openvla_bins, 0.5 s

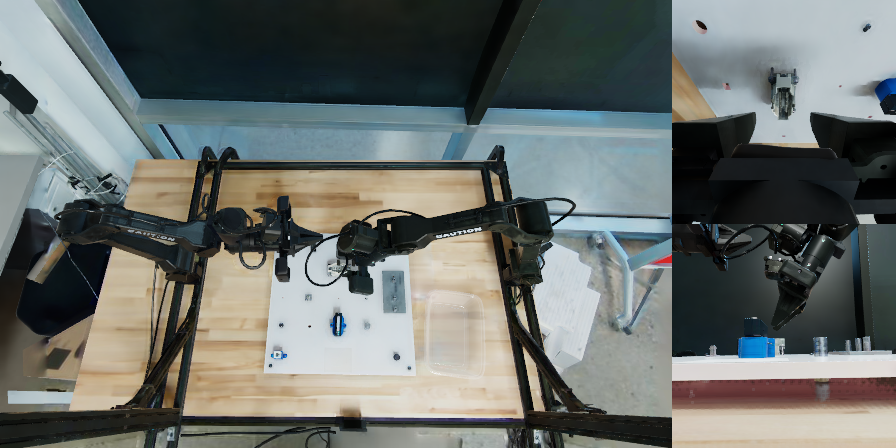R 26 107 1000, -51 35 79, -2 91 -42, 56. Camera 1046, 0 -42 -91

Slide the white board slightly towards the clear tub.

124 130 134 128 128 128 175
